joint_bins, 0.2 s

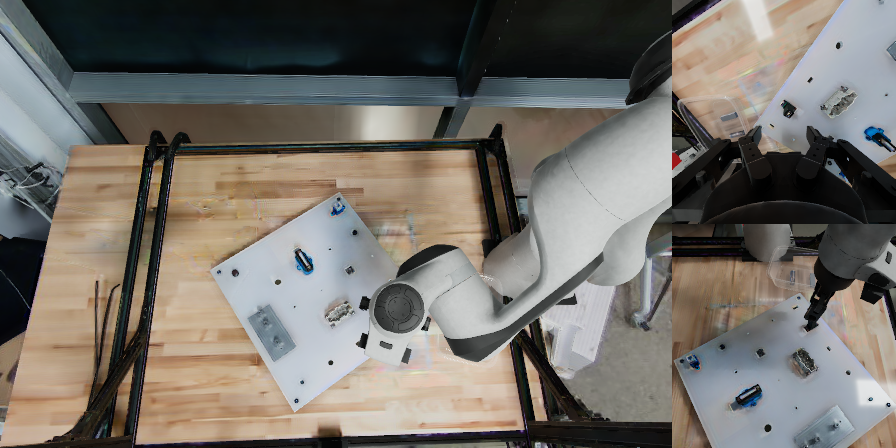R joints 17 -10 8 -156 -7 135 -85, 324 125 132, -13 -18 -98, 93 -35 -6, 70. Camera 468 318 1062, -3 -40 -92, -100 3 2

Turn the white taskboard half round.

126 136 118 135 126 145 70 225
